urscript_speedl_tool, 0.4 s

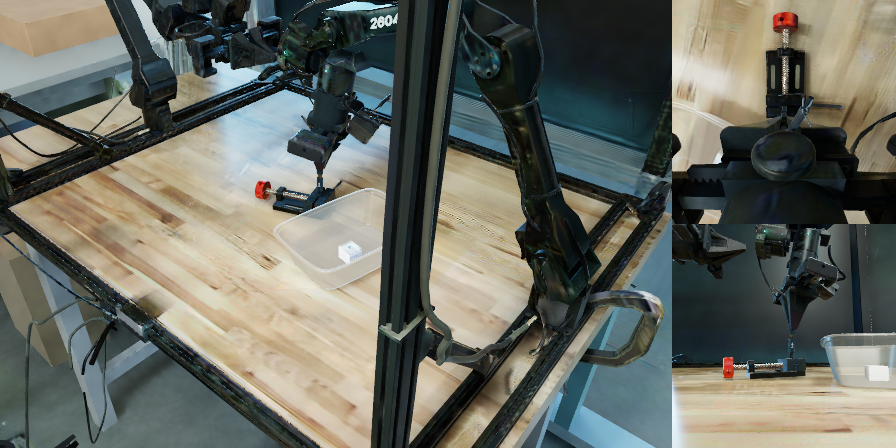R -26 499 878, -16 99 7, 37 -1 93, 6. Camera 601, 0 58 81, 100 0 0

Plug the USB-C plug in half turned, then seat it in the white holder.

speedl(in_tool([-0.003, 0.000, 0.022, 0.00, 0.00, 0.00]), a=5)
rq_move(255)
